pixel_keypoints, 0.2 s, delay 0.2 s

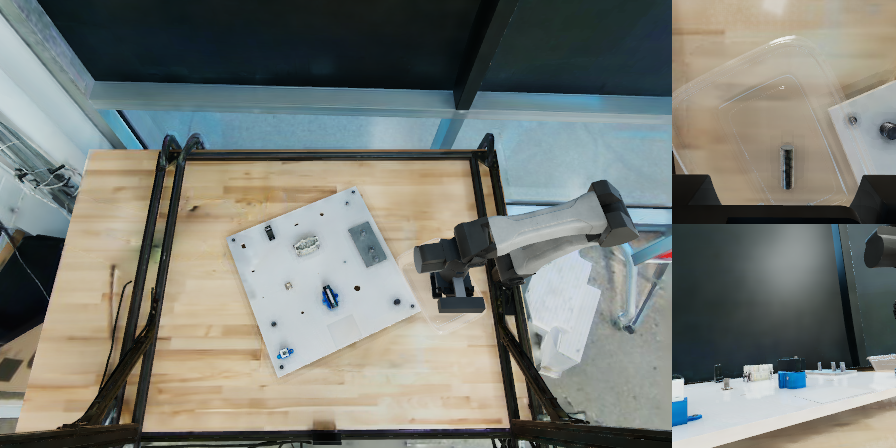R 257 119 1019, 0 55 84, -100 1 -1, 37. Camera 1059, 1 -40 -92

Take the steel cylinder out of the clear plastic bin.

R609548537608582533589583533
